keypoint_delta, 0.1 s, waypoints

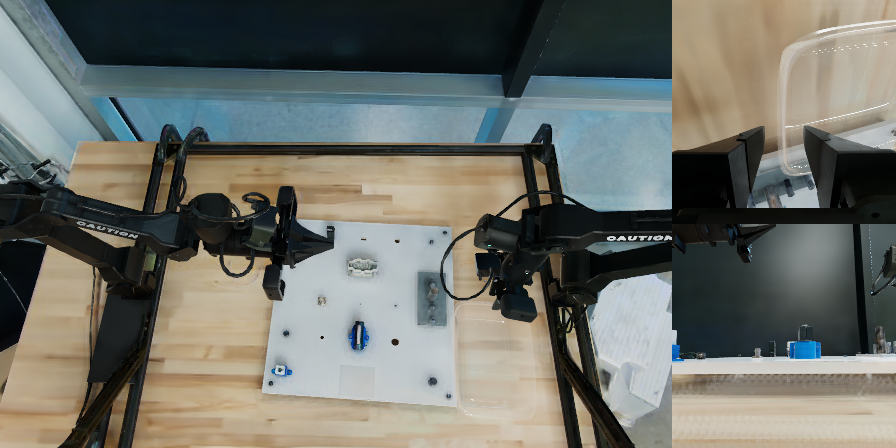R 300 957 285, -22 92 -31, -8 -33 -94, 31. Camera 1033, -2 90 43, 100 2 0

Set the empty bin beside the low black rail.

R493528492502498495502501503
